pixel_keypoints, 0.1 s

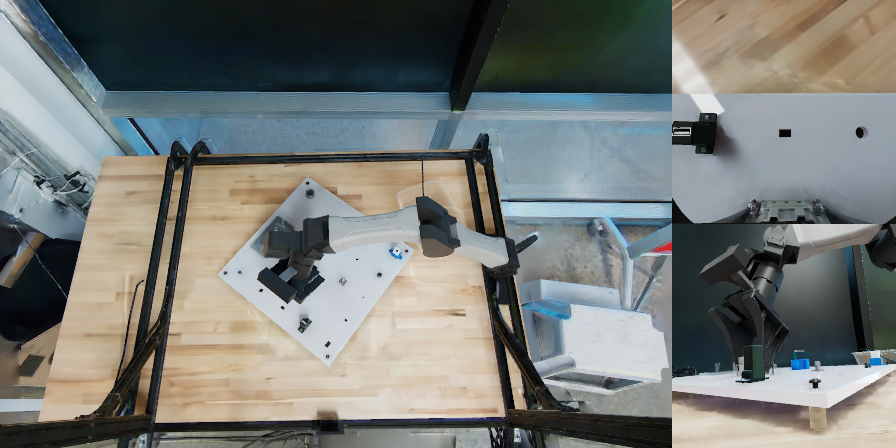R -93 156 1055, -30 71 64, -79 -56 25, 60. Camera 1076, -1 -39 -92

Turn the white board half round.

R473537468460589472450571465
